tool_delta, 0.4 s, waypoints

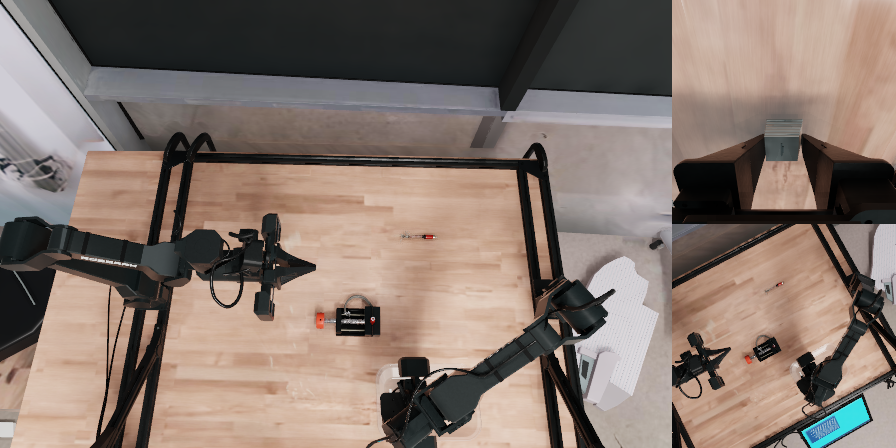R 154 1102 41, -21 98 0, 2 1 -100, 30. Camera 1124, 1 92 39, 100 -1 0

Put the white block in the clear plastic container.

R501499501500500501518
